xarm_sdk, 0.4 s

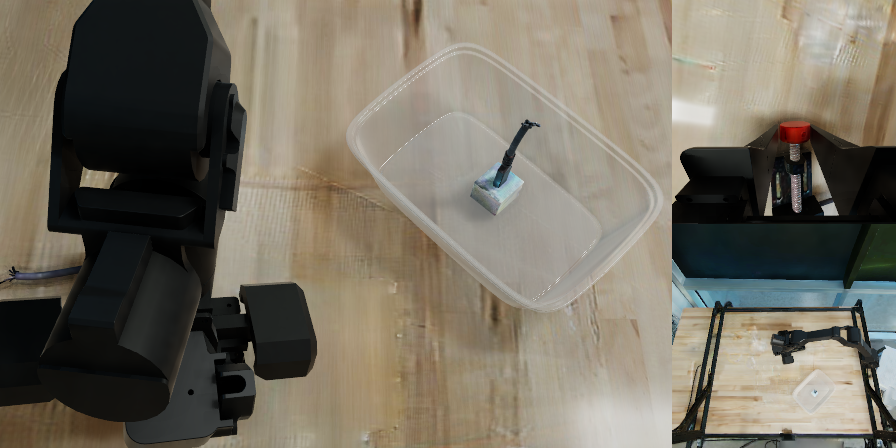R 489 -79 27, 29 -18 -94, 18 -95 24, 33. Camera 637 38 556, -47 1 -88, -1 100 1
arm.set_servo_cartesian([489.3, -79.1, 27.4, 165.8, -13.9, 14.3])
arm.set_gripper_position(325)

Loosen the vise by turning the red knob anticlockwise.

arm.set_servo_cartesian([489.6, -80.8, 29.0, 185.1, -14.5, 9.6])
arm.set_gripper_position(270)
